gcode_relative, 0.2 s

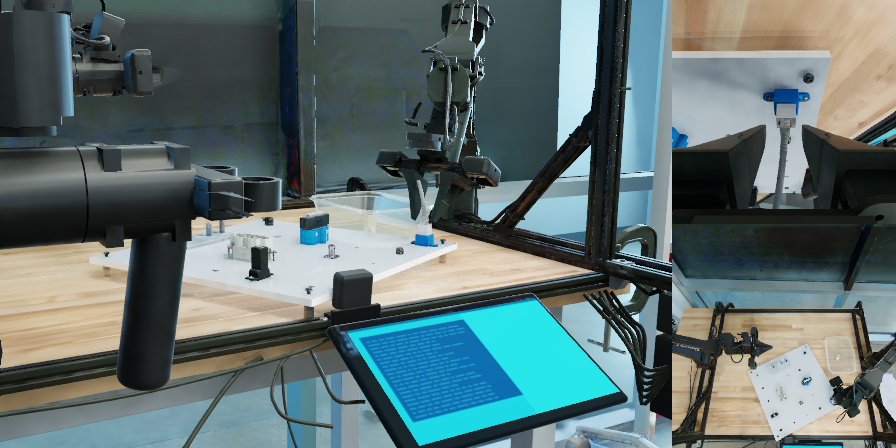R 225 201 77, 40 18 -90, -43 90 -1, 29. Camera 909 1125 266, -49 -85 -18, -87 50 1

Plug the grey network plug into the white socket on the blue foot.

G91 G1 X-4.9 Y-2.6 Z7.8 A0.2 B0.1 C0.1 S29.6
